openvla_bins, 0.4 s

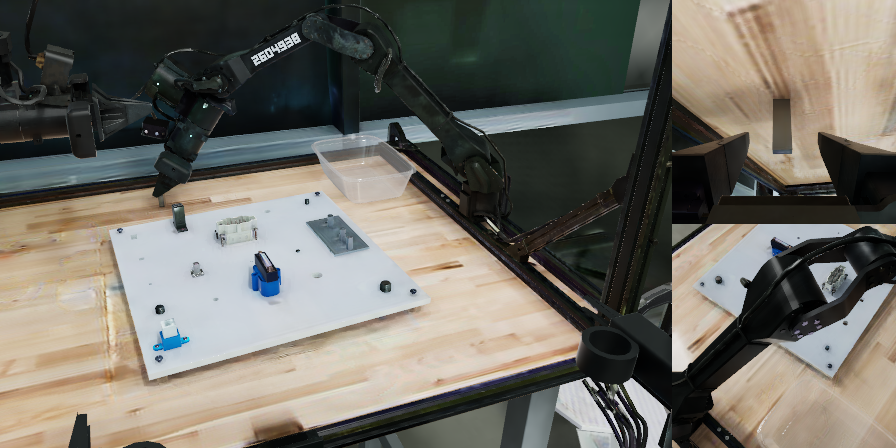R -324 -72 1162, -56 76 33, 8 45 -89, 59. Camera 522, 0 -88 -47

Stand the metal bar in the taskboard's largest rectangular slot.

128 128 127 128 128 128 191
